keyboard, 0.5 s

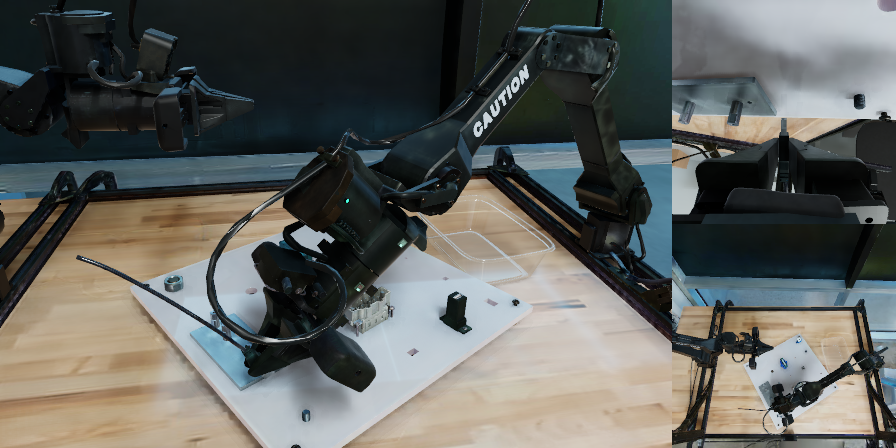R -77 346 386, -69 67 -27, 45 10 -88, 8. Camera 415, 0 45 89, 100 0 0

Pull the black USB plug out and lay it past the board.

> a27 f18 s9 x1
